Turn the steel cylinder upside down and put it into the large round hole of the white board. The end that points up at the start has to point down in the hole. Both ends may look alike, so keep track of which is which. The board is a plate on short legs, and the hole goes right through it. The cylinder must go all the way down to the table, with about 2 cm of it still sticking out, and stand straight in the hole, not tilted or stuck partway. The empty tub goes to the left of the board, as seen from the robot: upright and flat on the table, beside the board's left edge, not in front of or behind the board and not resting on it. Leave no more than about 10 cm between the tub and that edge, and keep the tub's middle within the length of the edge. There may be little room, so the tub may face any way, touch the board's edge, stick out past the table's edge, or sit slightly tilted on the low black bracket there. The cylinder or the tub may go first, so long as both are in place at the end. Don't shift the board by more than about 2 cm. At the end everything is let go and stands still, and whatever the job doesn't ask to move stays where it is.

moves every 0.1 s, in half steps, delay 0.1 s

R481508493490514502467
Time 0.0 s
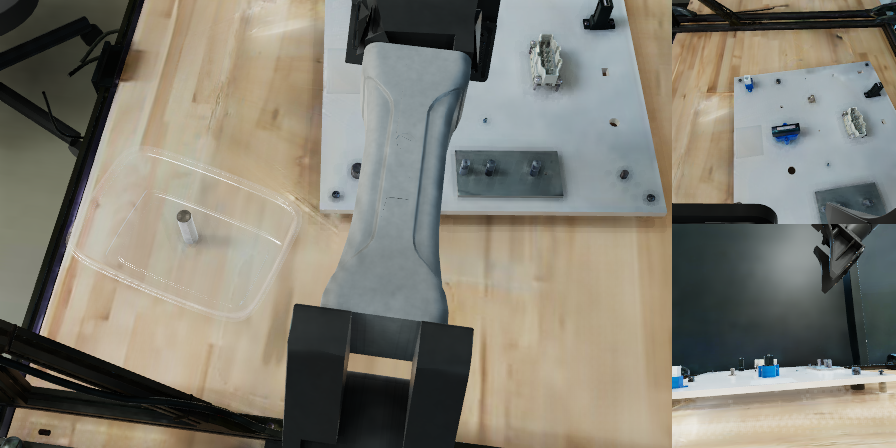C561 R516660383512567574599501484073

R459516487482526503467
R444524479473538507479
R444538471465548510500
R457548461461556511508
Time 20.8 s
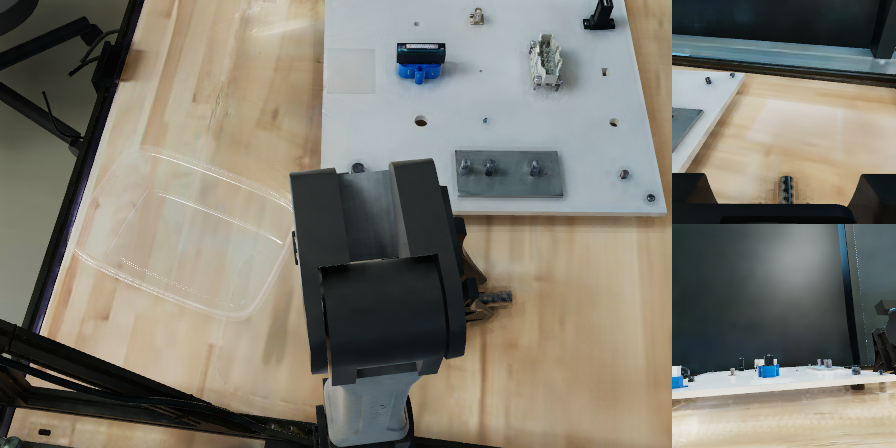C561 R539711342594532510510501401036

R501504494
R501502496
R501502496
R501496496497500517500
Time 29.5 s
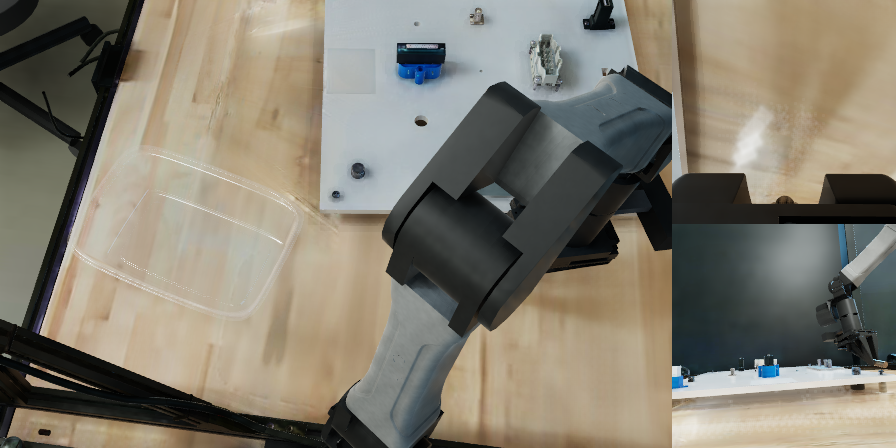C561 R537703345485599493524497403014

R490408550516466465490
R487420555519464466490
R486426559521462466490
R485434566523460468490
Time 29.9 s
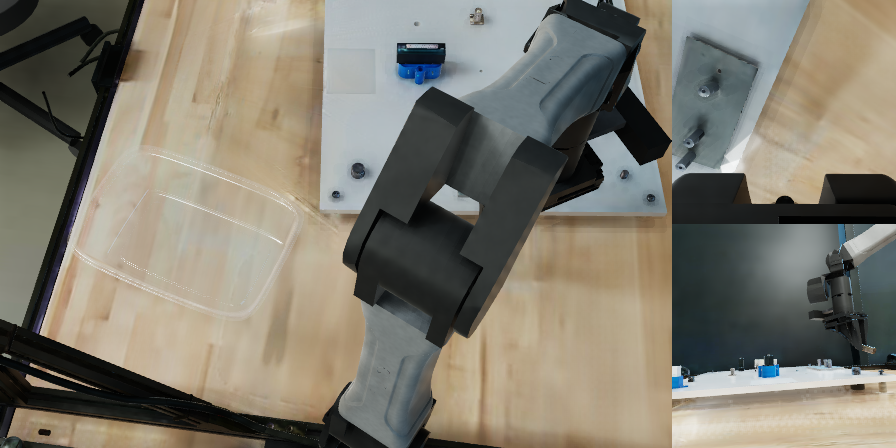C561 R535694354503600497542496409014

R486438571527458469490
R488444581529458471490
R491446587534456472490
R490450595536456474490
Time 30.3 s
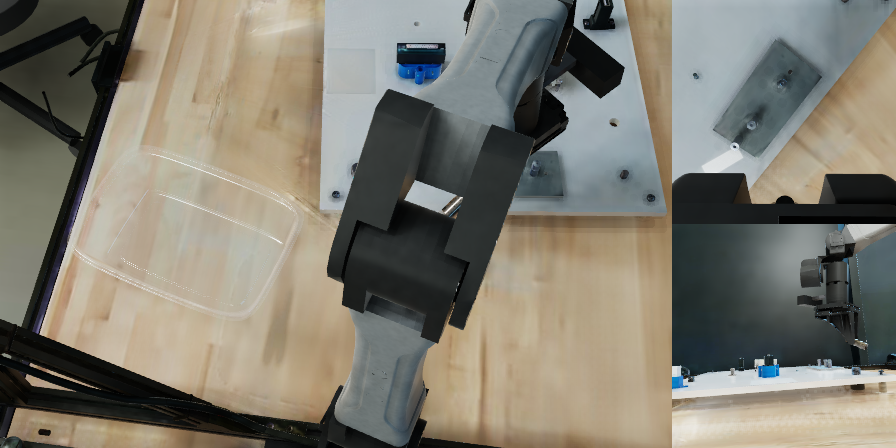C561 R531691363515599504561494421014

R489454599538454475490
R487456604539454477490
R486460606541452479490
R486462608541452481490
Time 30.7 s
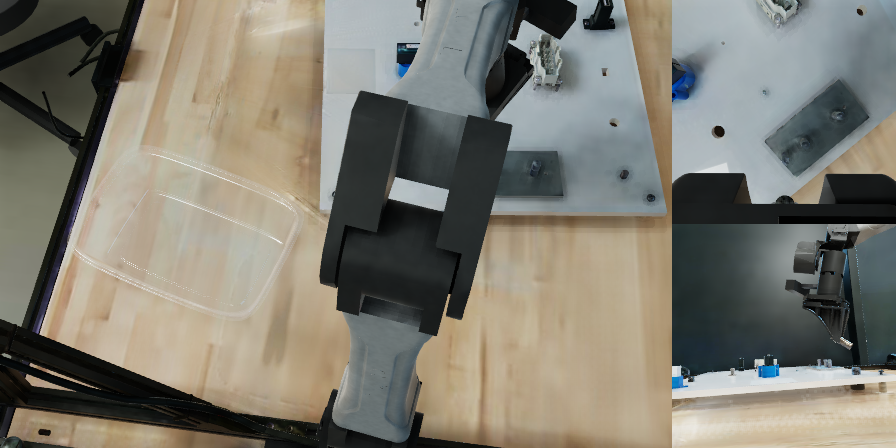C561 R528690375522596520577496436014

R486466608541452481490
R483474604542452483490
R482478596540452487490
R486480571531462491490
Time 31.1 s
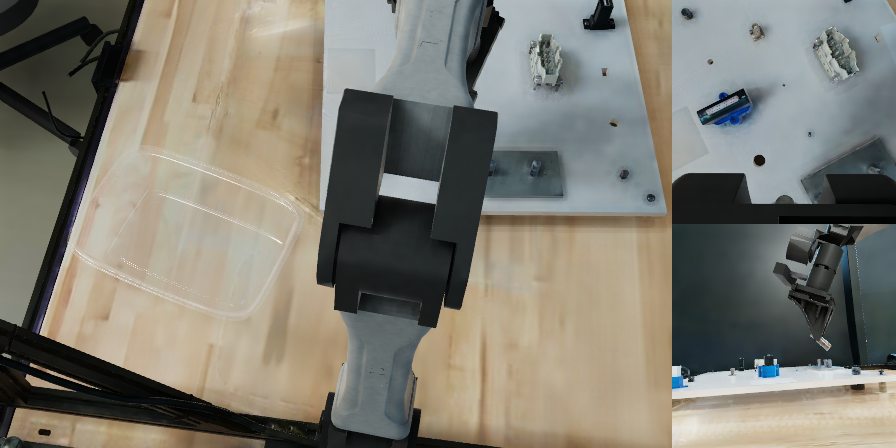C561 R526689389523589539589497455014

R488488561532464495490
R487492553534466494490
R486496547534466496490
R487478541530474497490
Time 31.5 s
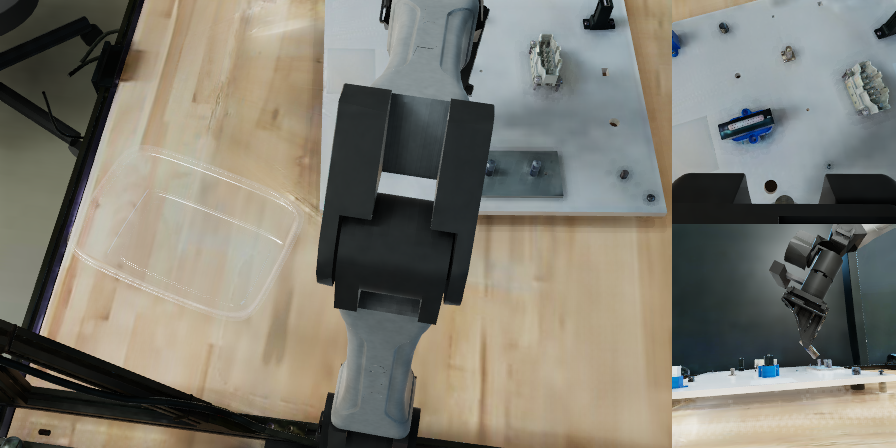C561 R525694395520585550595496468014

R491462544532480499490
R493458542530484499490
R493466532528486499490
R492470526524488500490
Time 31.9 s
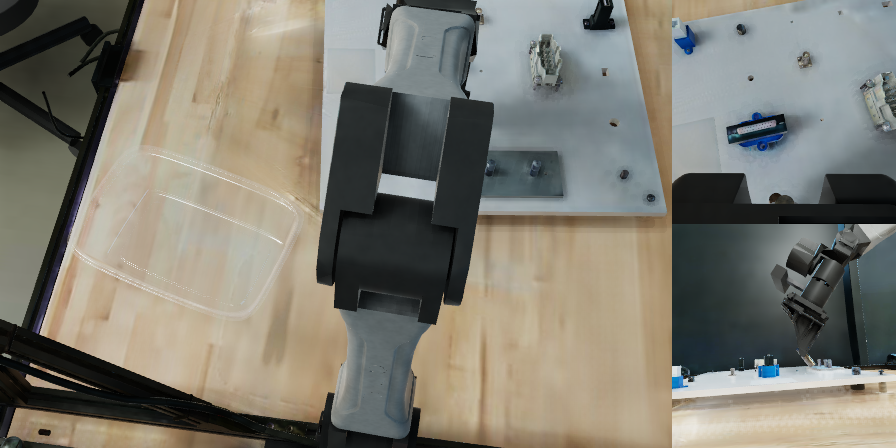C561 R524697398517581556597497475014

R492470524524488500490
R495464527526490500490
R494460525524490500490
R494460521520492501490
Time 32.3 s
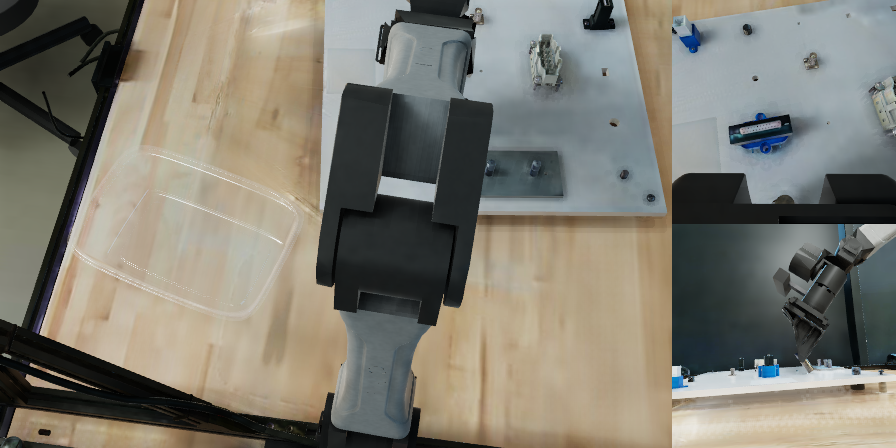C561 R524699399516579560597497478014

R495460517516492501490
R494460513514494502490
R494460513514494502490
R494460513514494502490
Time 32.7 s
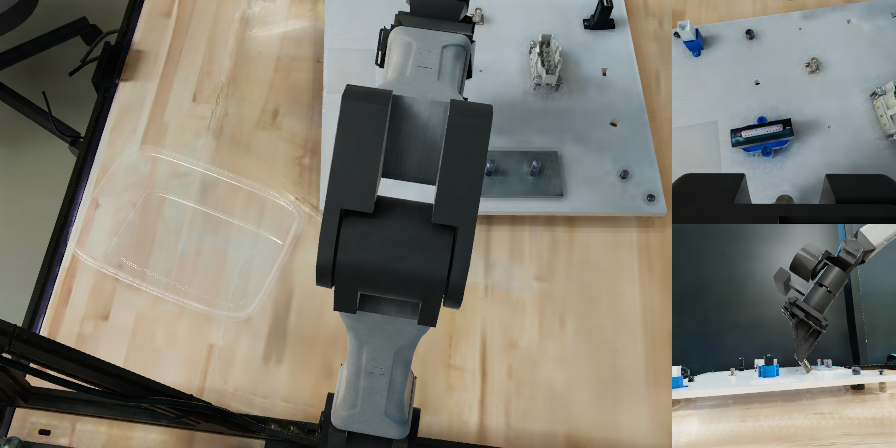C561 R524699399515578561598498479014

R496462513514496500490
R498468511512496500490
R501482506506498499490
R500496502
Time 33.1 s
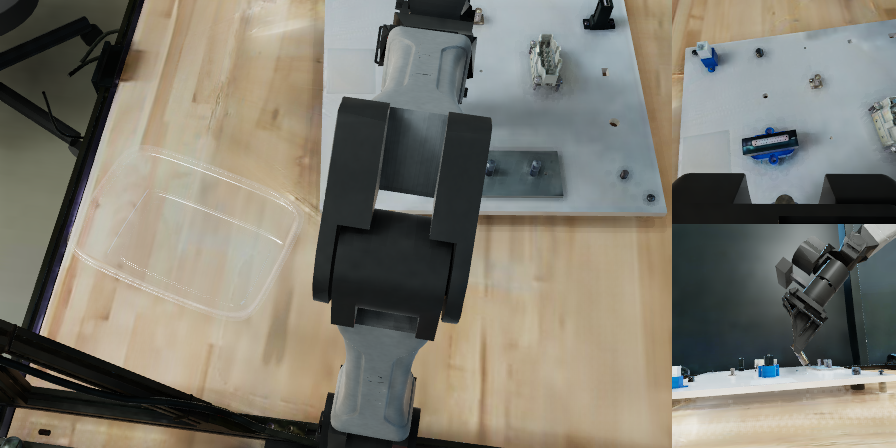C561 R523694401514573567598499481014

R502504498
R502504498
R502504498
R502504498
R502504498
R502504498
R502504498
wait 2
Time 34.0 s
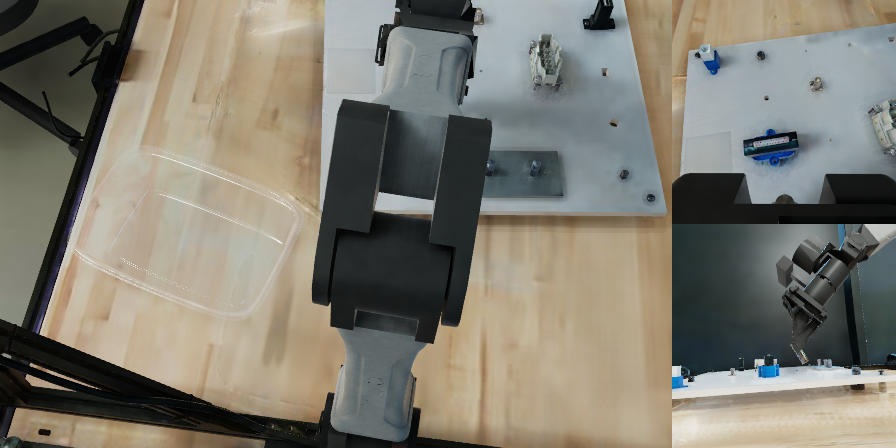C561 R523694401513573567598499481014

hold
hold
hold
hold
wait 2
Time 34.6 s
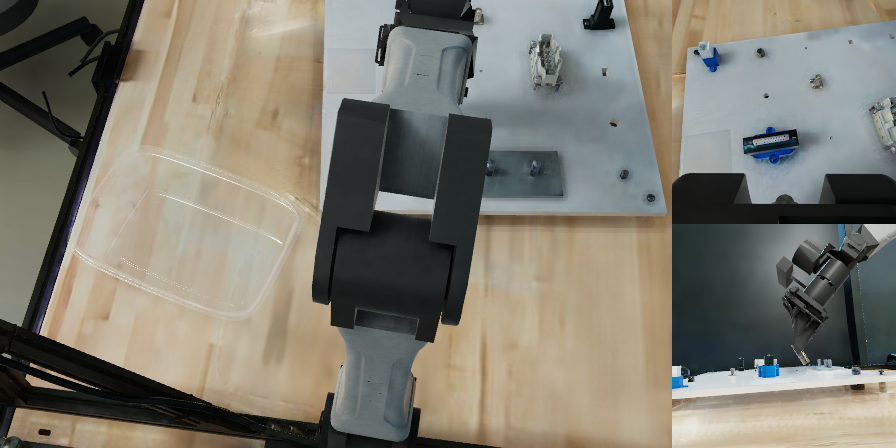C561 R523695401513574566598499481014

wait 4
R498508500
R498516500
R498522500
R498526498
R496524499
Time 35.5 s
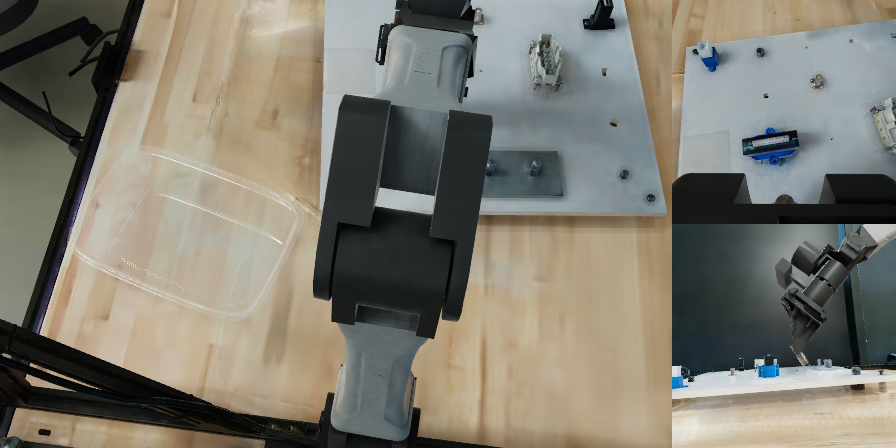C561 R523695401513574566598499481014

R495526495
R495528495
R495528495
R495528495
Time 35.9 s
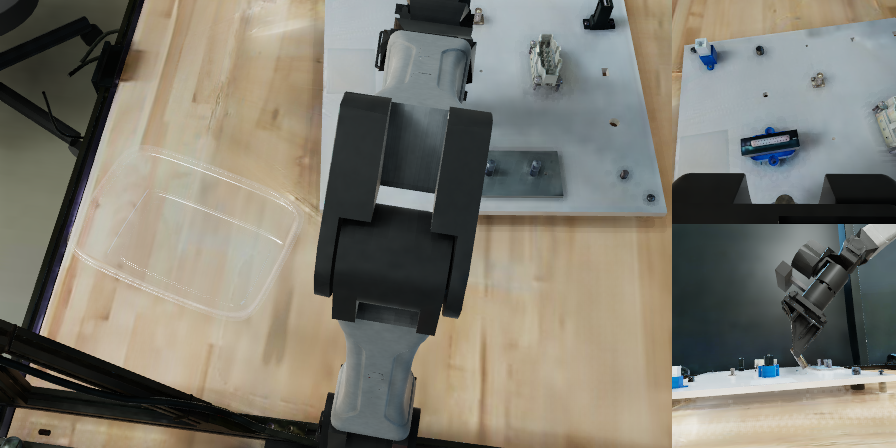C561 R523697401513574566598499481014

R495526495
R495526495
R495522495
R495518495
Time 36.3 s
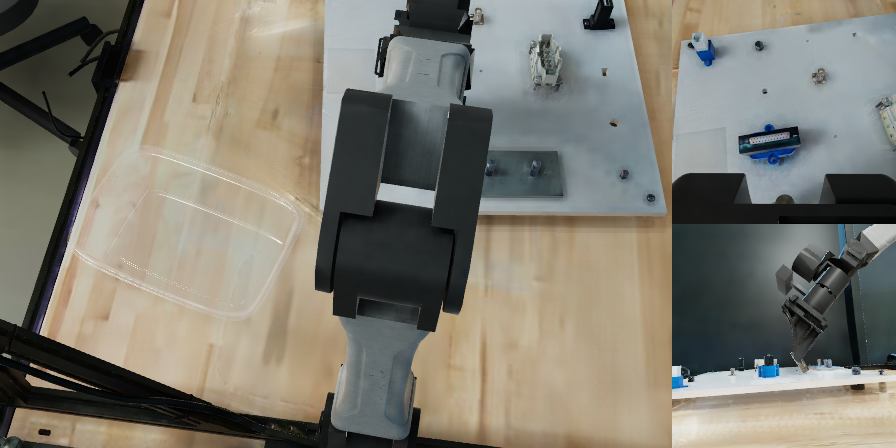C561 R523699401513574566598499481014

R495514495
R495514495
R495514495
R495514493
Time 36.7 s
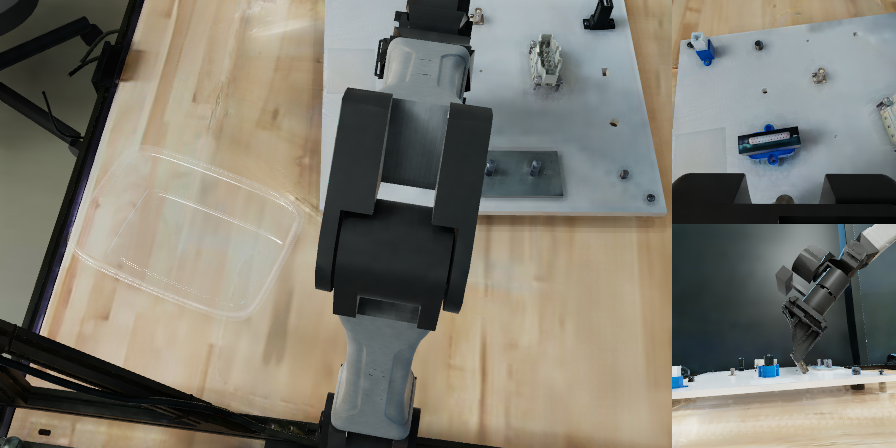C561 R523699401513574566598499481014

R497512492
R497510492
R499508492
R499506492
